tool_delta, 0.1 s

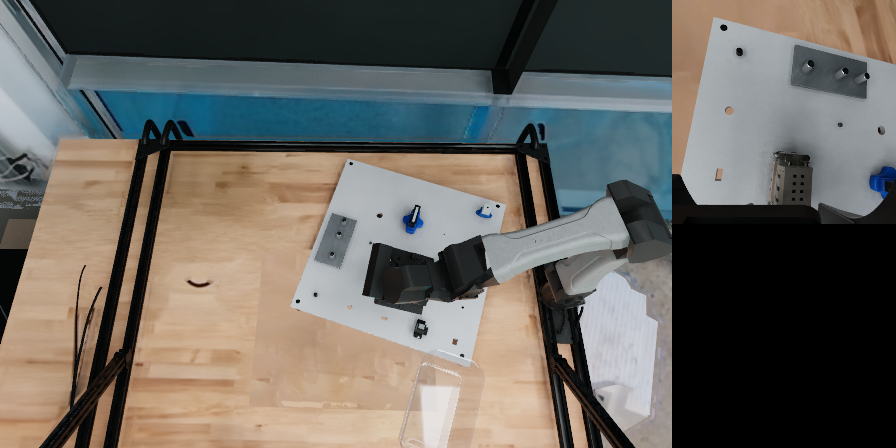R 138 939 301, -42 84 33, 22 -26 94, 56. Camera 1037, 0 91 42, 100 0 0

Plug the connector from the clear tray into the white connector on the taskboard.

R499508450499501503500
